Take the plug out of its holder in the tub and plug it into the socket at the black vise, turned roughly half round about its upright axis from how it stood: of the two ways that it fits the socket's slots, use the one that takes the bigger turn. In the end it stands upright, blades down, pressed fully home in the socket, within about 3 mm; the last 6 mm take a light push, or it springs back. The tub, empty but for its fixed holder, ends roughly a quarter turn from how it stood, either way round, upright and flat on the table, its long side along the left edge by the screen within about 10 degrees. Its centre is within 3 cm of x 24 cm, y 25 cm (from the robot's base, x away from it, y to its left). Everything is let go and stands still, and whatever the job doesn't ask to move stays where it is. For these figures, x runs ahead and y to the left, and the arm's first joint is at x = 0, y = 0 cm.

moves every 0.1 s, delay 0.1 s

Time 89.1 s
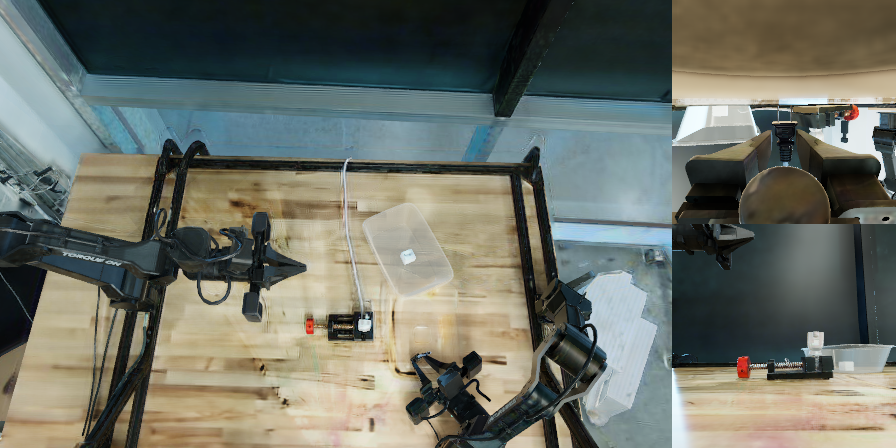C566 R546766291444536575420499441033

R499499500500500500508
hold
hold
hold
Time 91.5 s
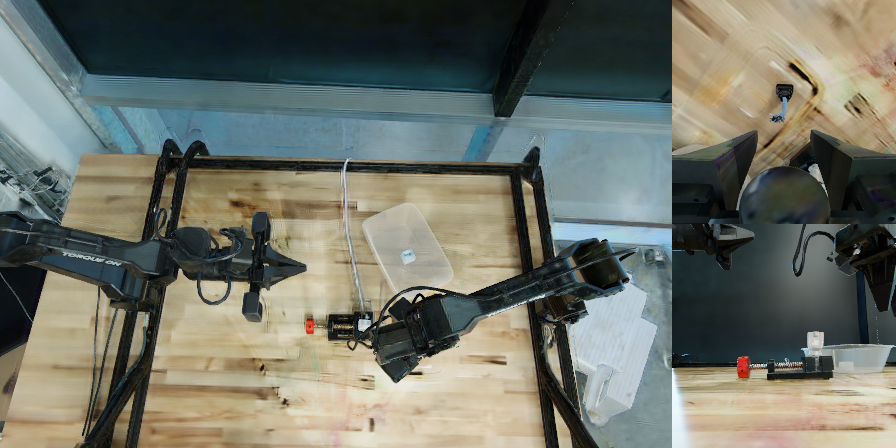C566 R543749294501600500422501437050

R497504503490500492500
R498503502491499493500
R498504502491499492500
R498504502490499492500
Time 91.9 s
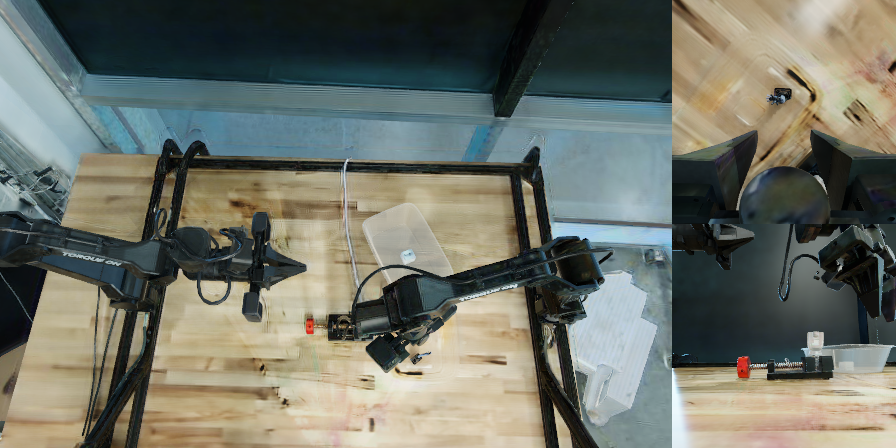C566 R541750296512598484422500437050

R498505500489499491500
R499505500486499489500
R499502501491499492500
R499501500493499494500
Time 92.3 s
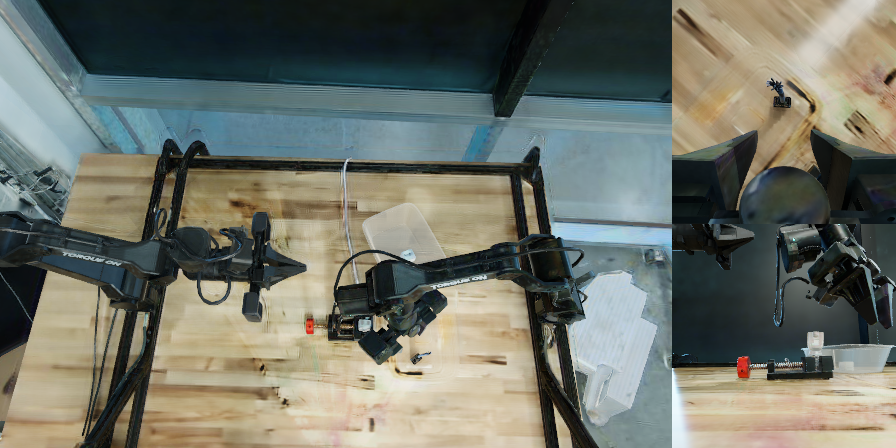C566 R541752296525592468423499436050

R499501499492499493500
R499502500493500495500
R501501500497500498500
hold
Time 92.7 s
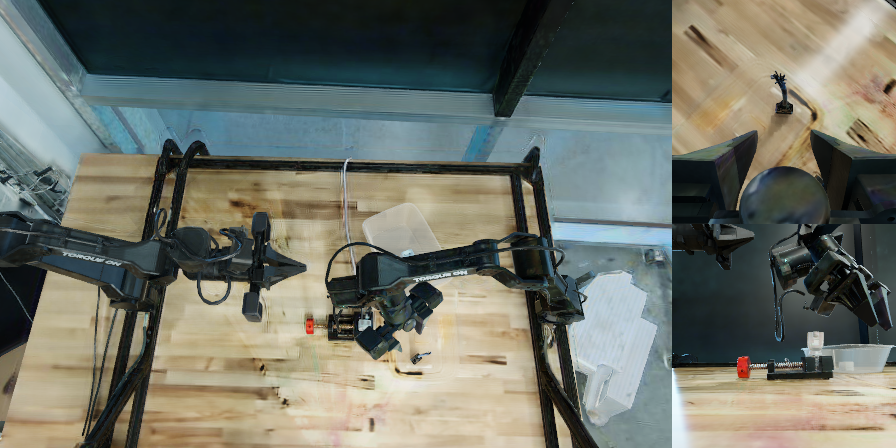C566 R541753296532586461423499436050

hold
hold
hold
R505511496500502499500
R509519491500503499500
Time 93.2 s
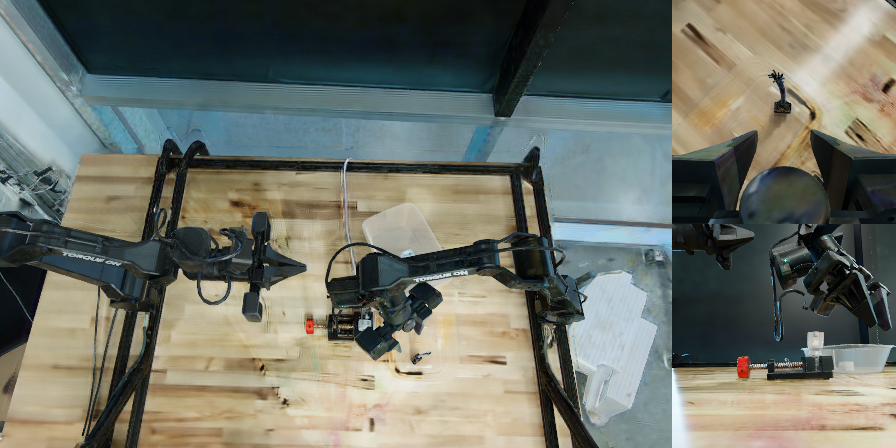C566 R541753296532586460423499436050

R507516493
R505513494500502500500
R506513494500502499500
R506514494499502499500
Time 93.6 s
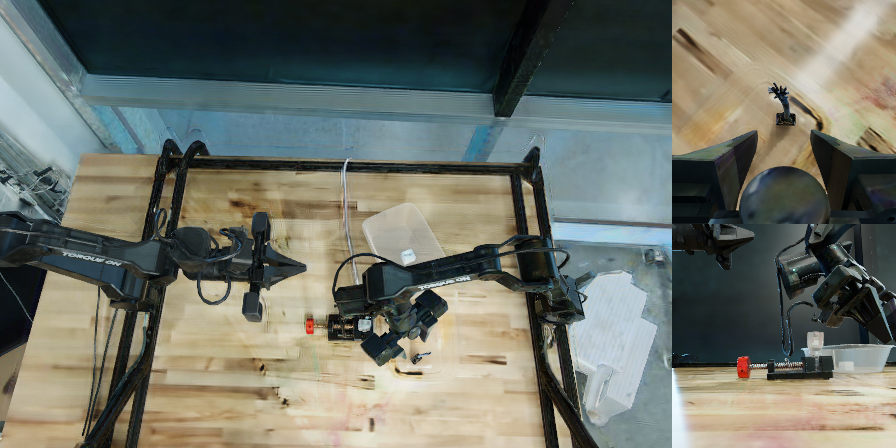C566 R544759293531586460421500439050

R503509496
R503508497500501500488
R502507496500501501488
R503507496500500500492
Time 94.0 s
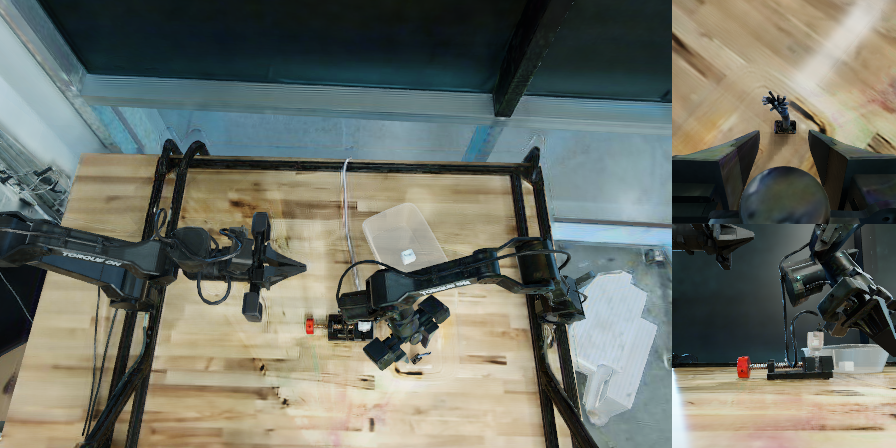C566 R546763291531586459420500440043

R502506497
R501505498
R502506498
R502506497
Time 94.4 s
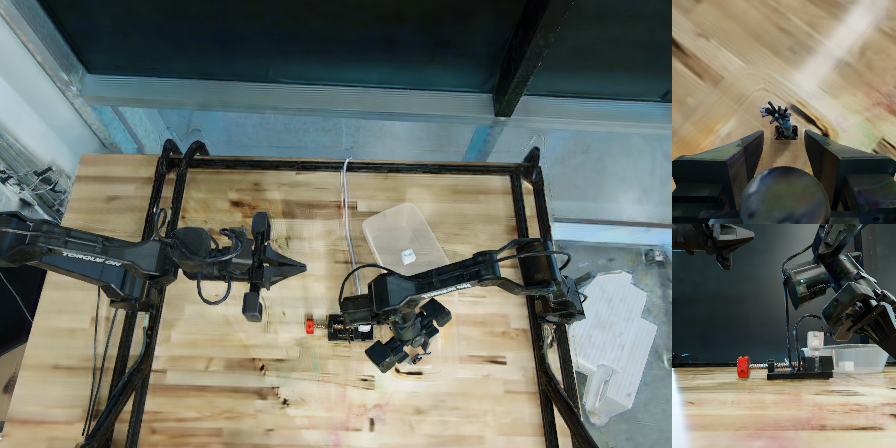C566 R547765290531586459420500440039

R501505497
R501502498
hold
R500501500500500500462
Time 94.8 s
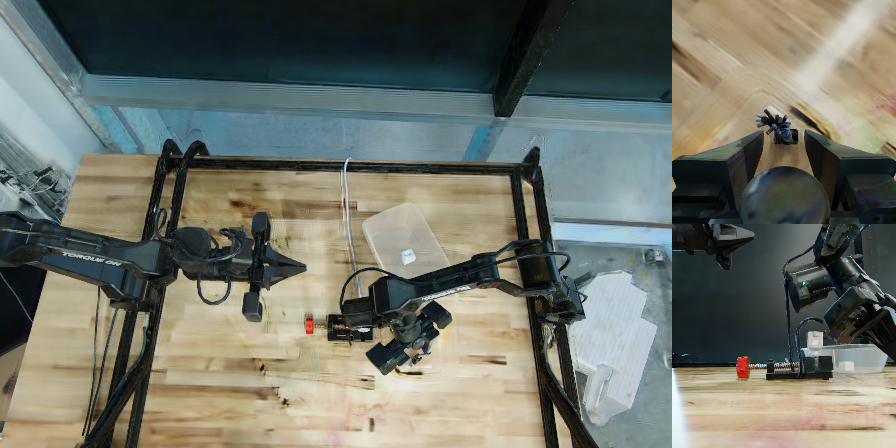C566 R547767289531586459420500440039

R500500500500500500462
R499500500500500500475
R500500500500500500482
R499500500500500500482
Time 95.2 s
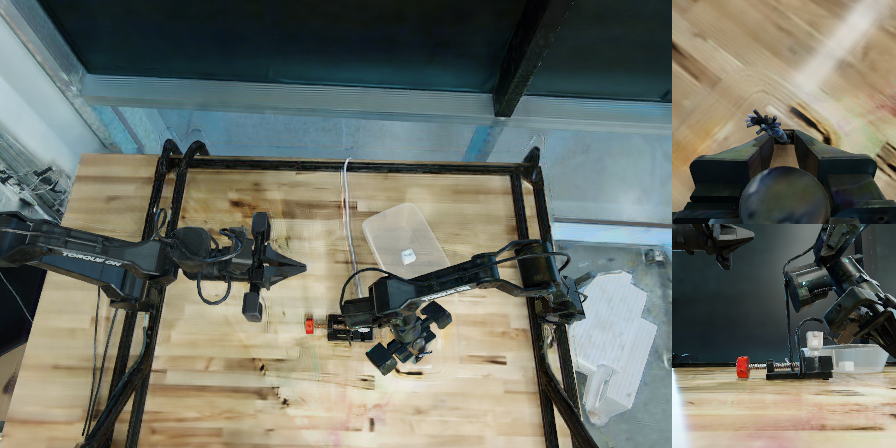C566 R547767289531586459420500440019

R499501500500500500482
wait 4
R502493500500503501490
R504486500501507501490
R505474501501510500490
R503467503501511500490
R496461507501511501490
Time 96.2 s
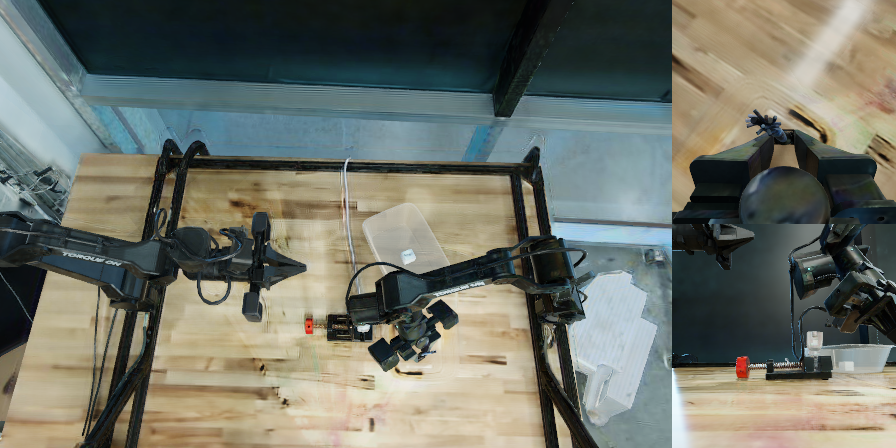C566 R548760289526587457414500448019

R489458510501512501490
R479462513501512501490
R473468515501511500490
R469478516500511500490
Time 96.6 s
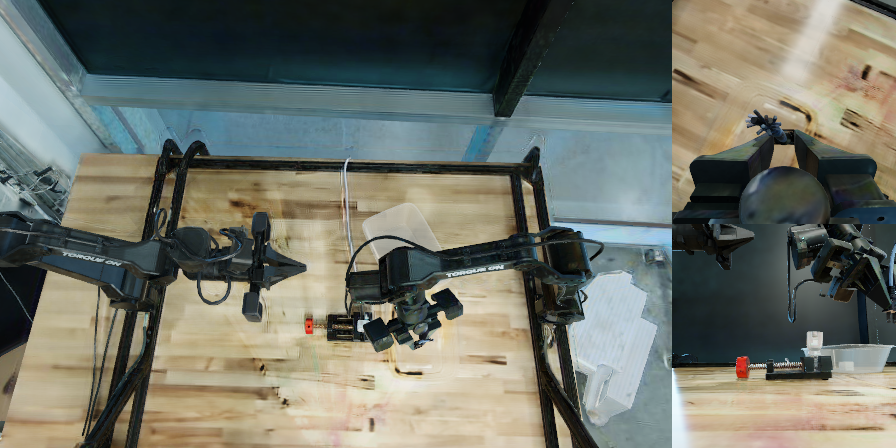C566 R542745294518588455407500463019

R468485515500511500490
R481492509500507500490
R481496508500507500490
R477498510500510500490
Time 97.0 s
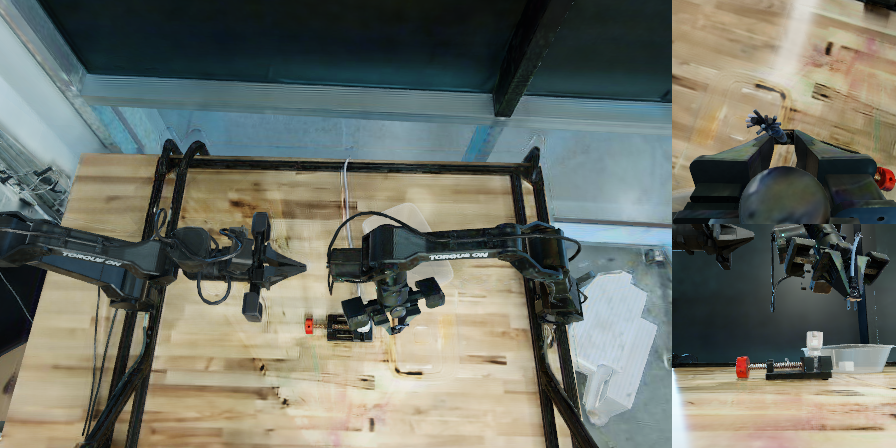C566 R531740299512588453403500475019

R482498508499507500490
R485501507499507500490
R483503507499508500490
R487501505500507500490
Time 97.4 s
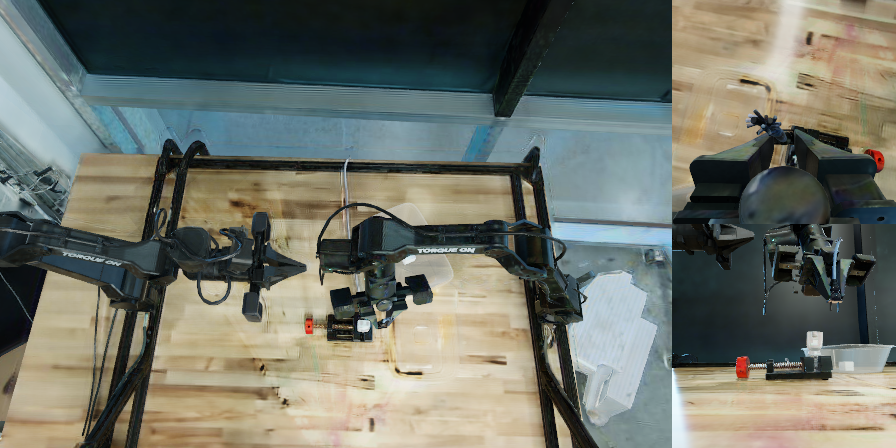C566 R524740302507587452401500485019

R488503504500507500490
R489504504499507500490
R490505504499506500490
R494503503499504500490
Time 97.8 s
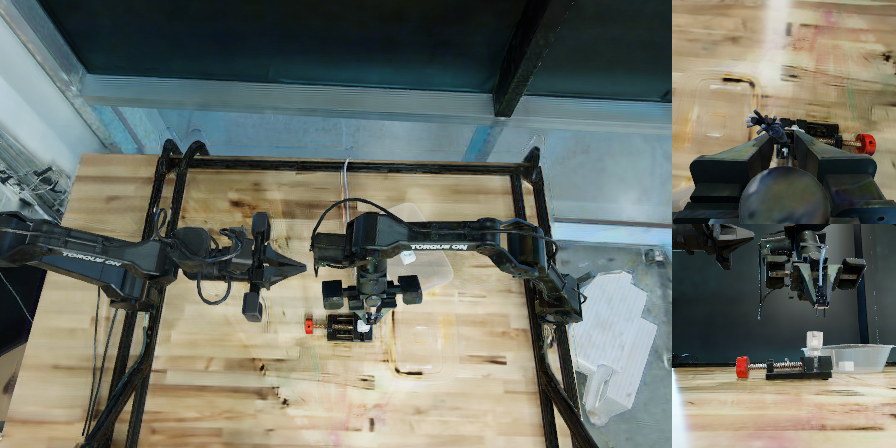C566 R520741305503587451400500496019

R496503502499504500490
R497504501499504500490
R496505501500504500490
R496505502500503500490
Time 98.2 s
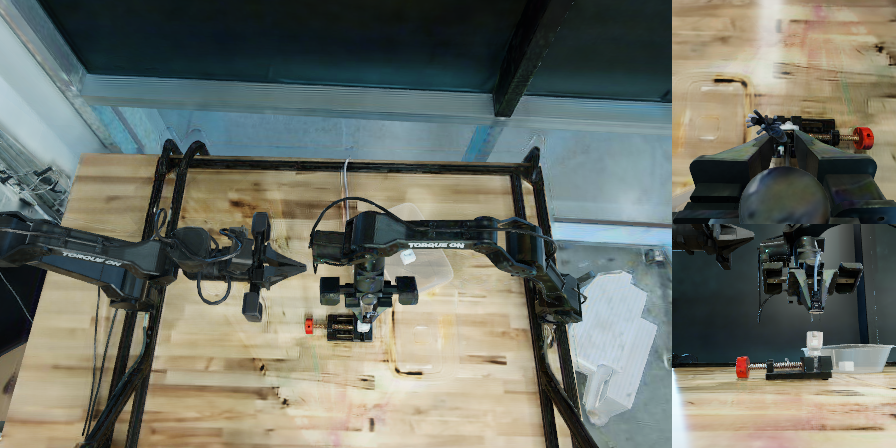C566 R518743305500586450400501501019

R497504501
R499505501
R500504501
hold
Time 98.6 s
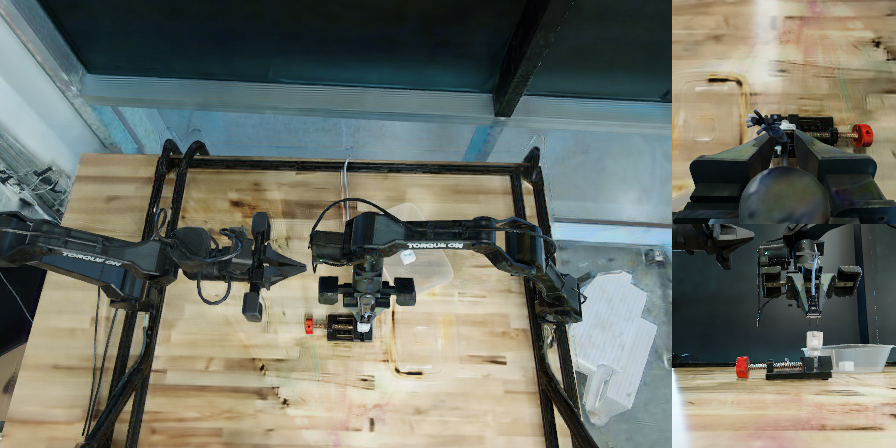C566 R517745306499586450400500503019

hold
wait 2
R500502498
R500504498
R500505499
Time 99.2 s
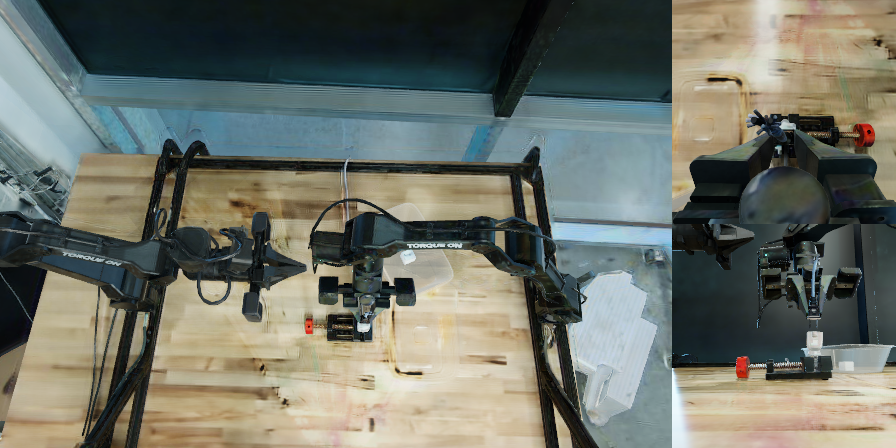C566 R517746306499586450400500503019

R500504499
R500504500
R500504500
R500504500
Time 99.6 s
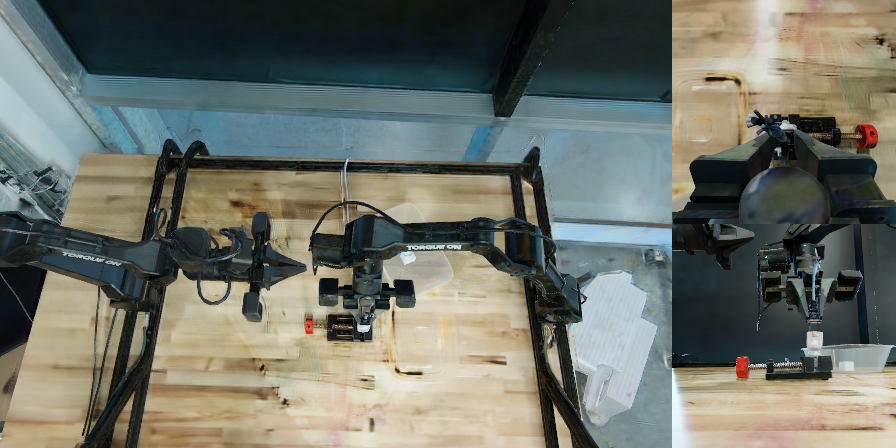C566 R517747305499586450400500503019

R500504500
R500503500
R500502500
R500502500
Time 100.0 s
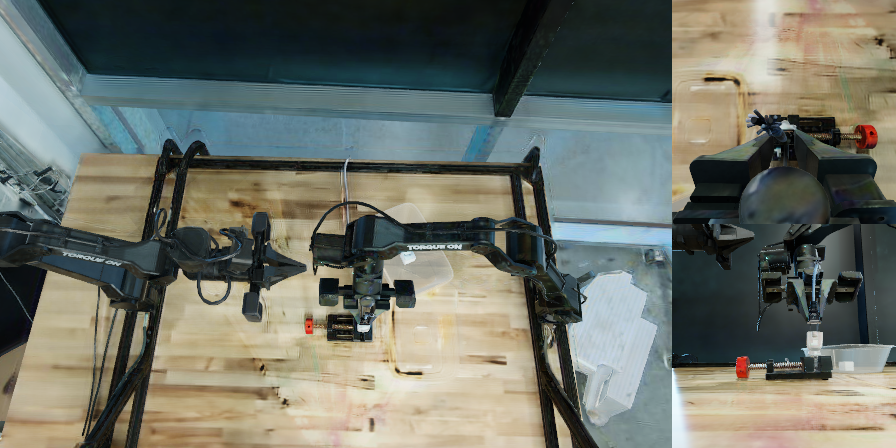C566 R517748305498586449400500503019

R500502500
R500502500
R500502500
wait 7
R501499499
R501497499
R500497499
R500497499
R500499499
R500501499
R501502500
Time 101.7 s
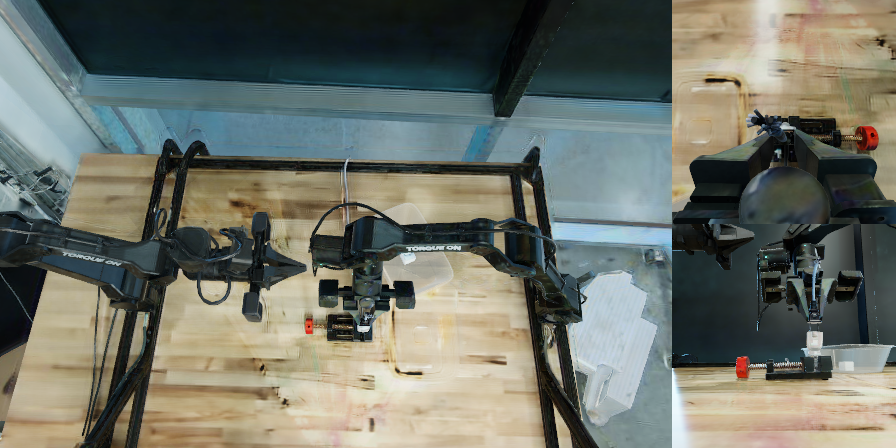C566 R517748305499586450400501503019

R500503501
hold
hold
hold
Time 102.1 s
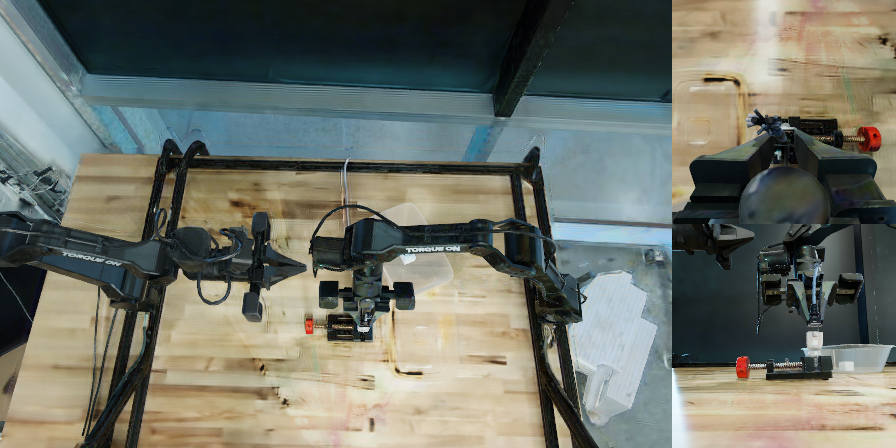C566 R517749305499586450400500503019

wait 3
R500502500
R500504500
R500506500
R500507500
R500504500
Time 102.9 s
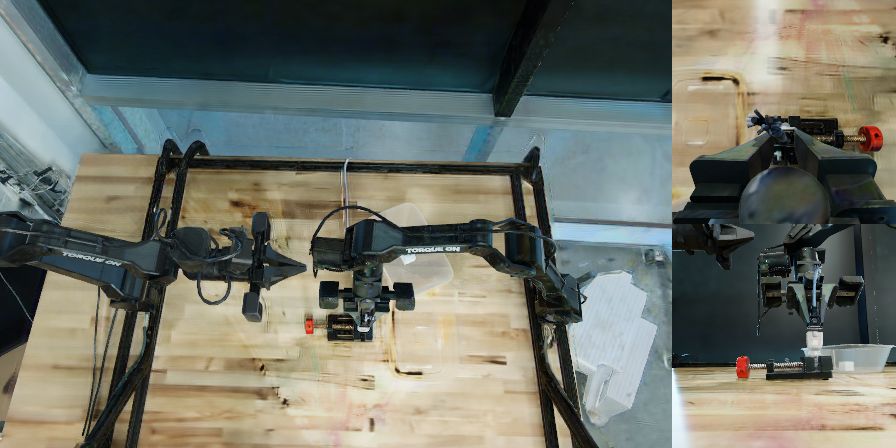C566 R517750305499586450400500503019

R500505500
R500506500
R501505500
R501503499
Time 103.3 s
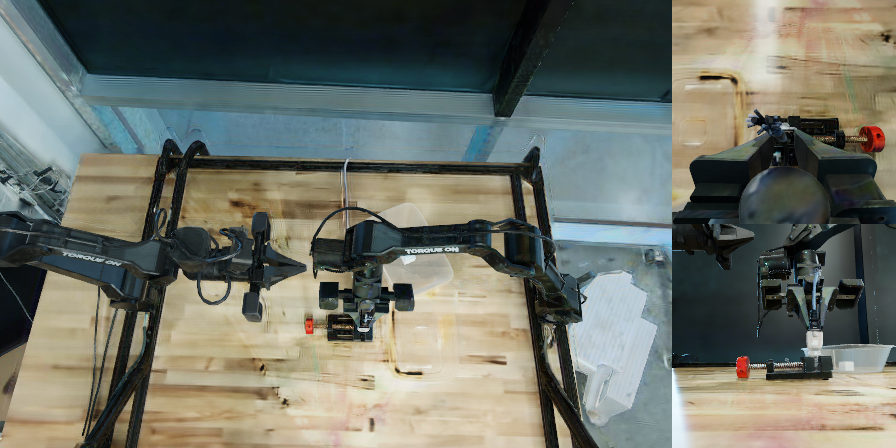C566 R517751305498586449400500503019

R500502500
R500500500
R501498500
R500498500
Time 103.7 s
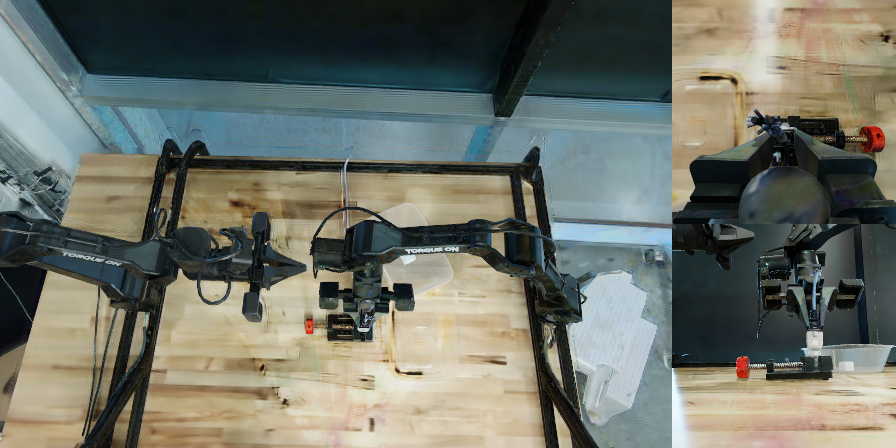C566 R517751305498586449400500503019

hold
hold
hold
R500500500499500500532
R500500500499500500532
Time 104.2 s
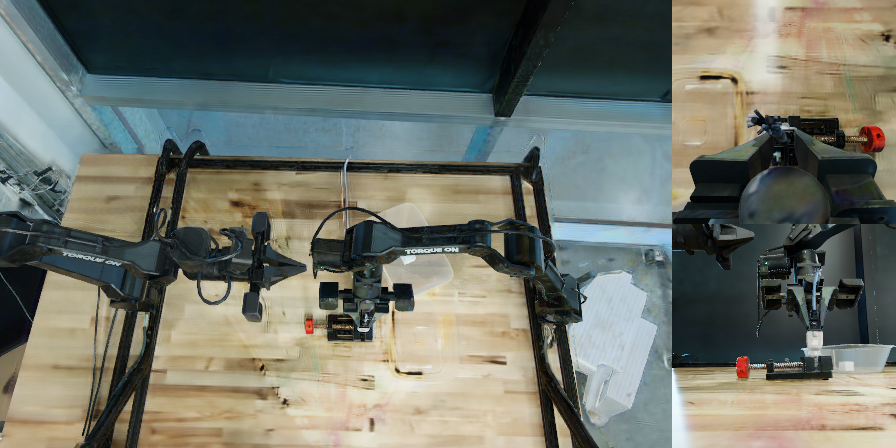C566 R517751305498586450400500503021

R500500500500500500527
R500500500500500499508
hold
hold
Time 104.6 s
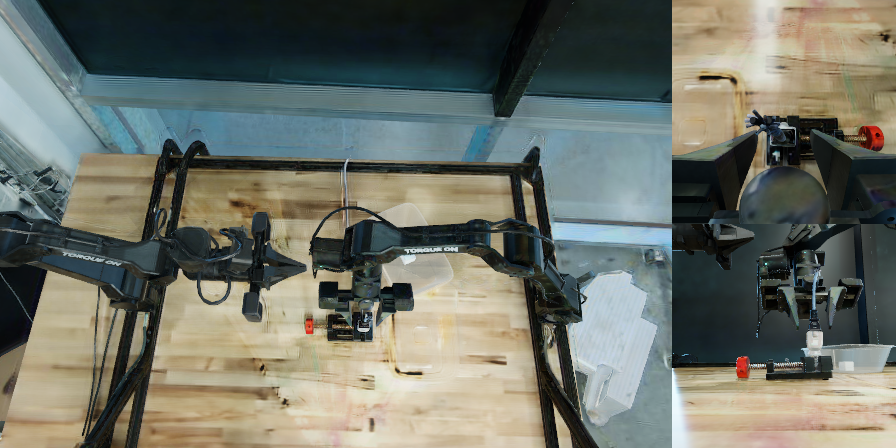C566 R517751305498586449400500503050

hold
hold
R501496507
R502493514
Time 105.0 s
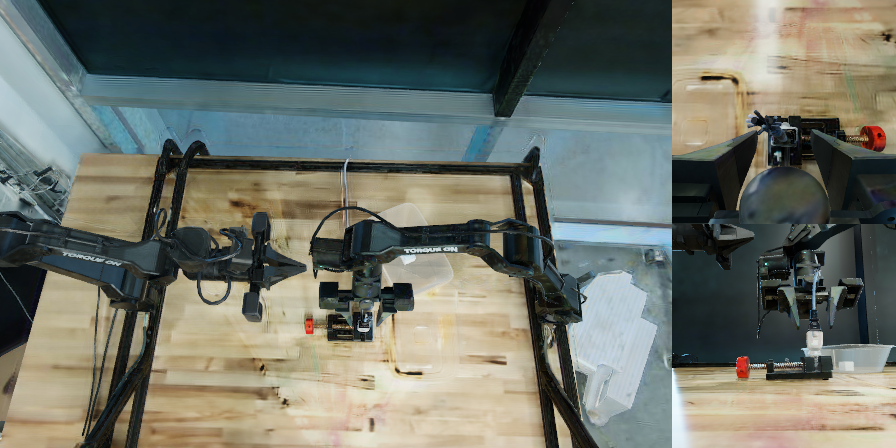C566 R517751305499586449400501503051

R505490525504497502500
R509489532509494504500
R507491523507495503500
R509494523507495503500
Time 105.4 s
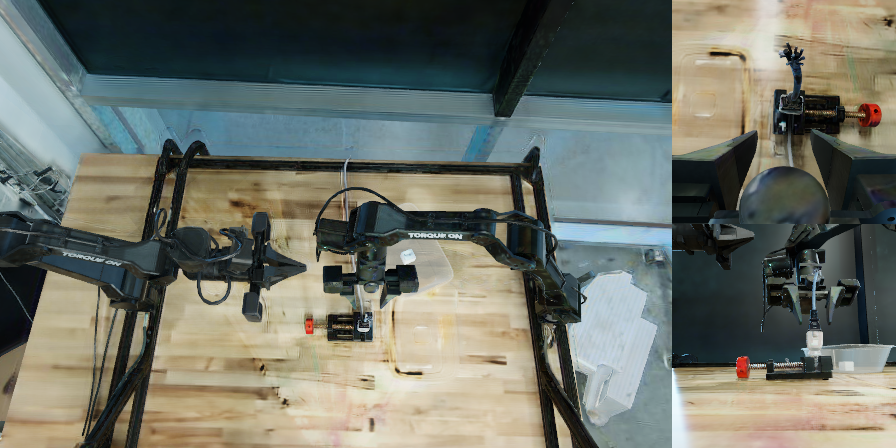C566 R520748315499589455400498499051

R512495528508493503500
R513495532510492503500
R515497533510492503500
R517499531510492503500
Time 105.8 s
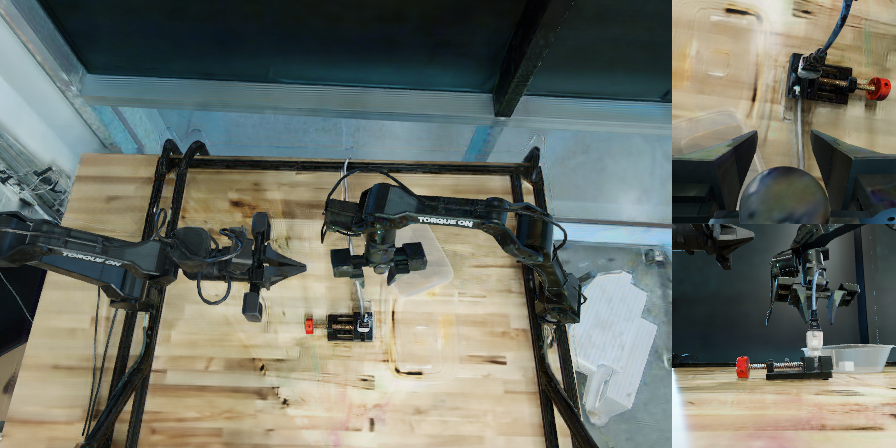C566 R524746325499594465401495489051

R517499531509493503500
R517501531510492502500
R520503531510491502500
R520504529510491502500
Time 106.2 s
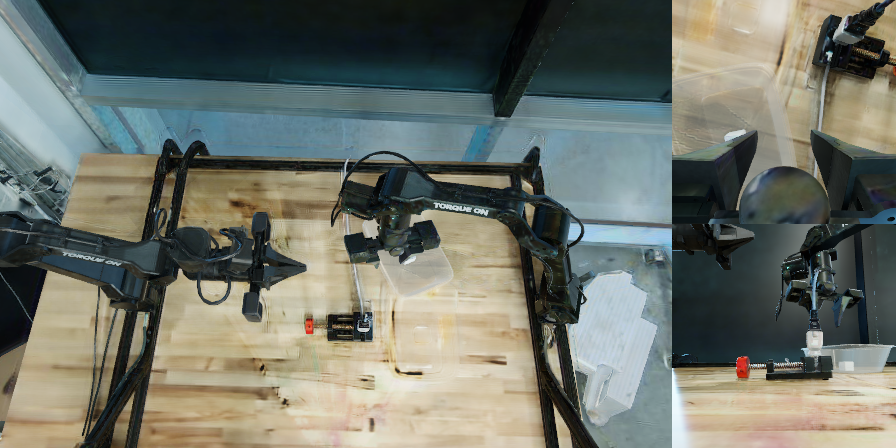C566 R532746337500597476403494477051

R519506524509493501500
R517508518508494500500
R514508514507494500500
R512506512506495501500
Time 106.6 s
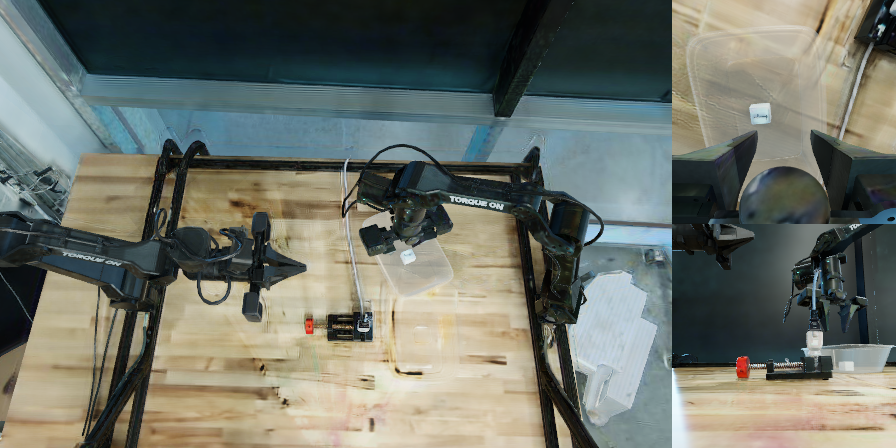C566 R539748346500599488406496467051

R509505510504496501500
R508506505504497500500
R506505502504497500500
R505504500503497500500
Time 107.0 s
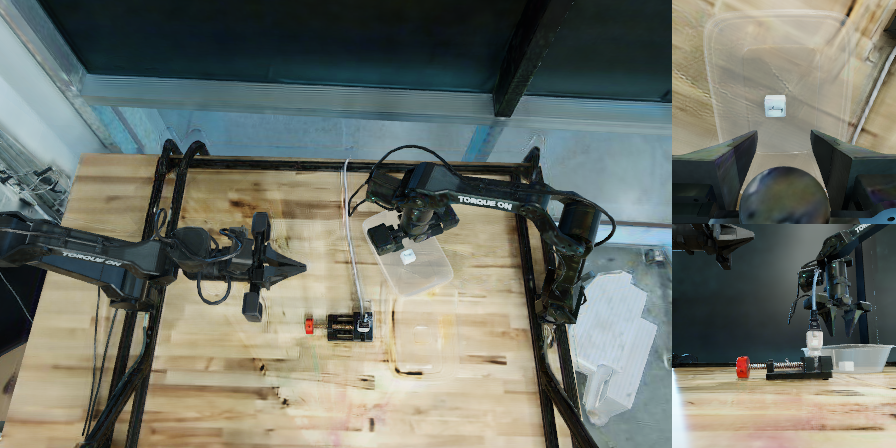C566 R543751349500600494408498462051

R504504501503497500500
R504504501503497500500
R504504501503498500500
R504504500502498500500
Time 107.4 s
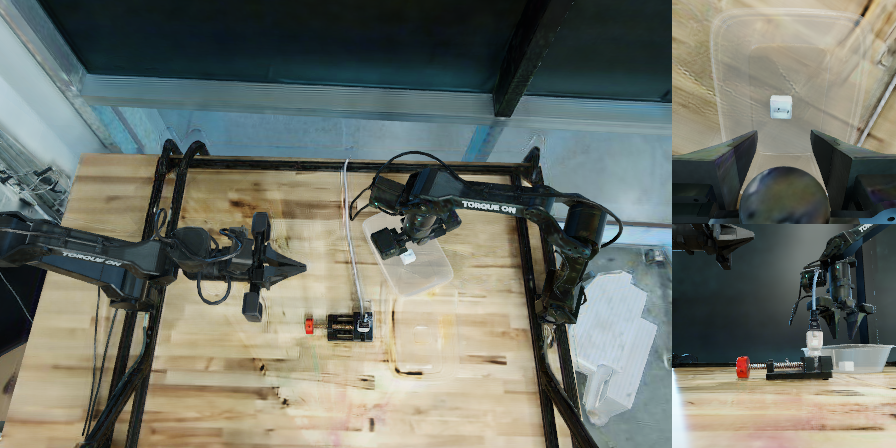C566 R545752349500600498409499458051

R502502501
hold
hold
hold
